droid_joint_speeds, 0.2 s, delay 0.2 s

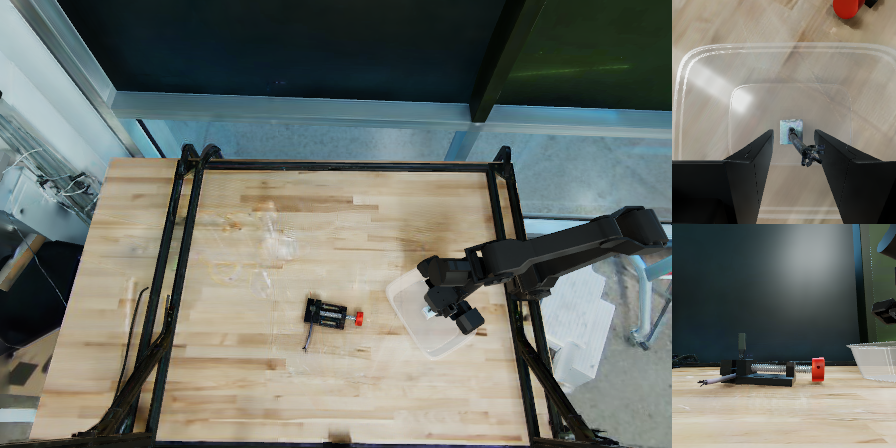R joints 8 67 35 -37 -9 -22, 238 60 61, 33 20 -92, 52 -85 0, 38. Camera 475 302 1038, 0 -42 -91, -100 -2 0

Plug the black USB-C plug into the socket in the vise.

[0.00, 0.07, -0.05, 0.09, -0.01, 0.00, 0.78]
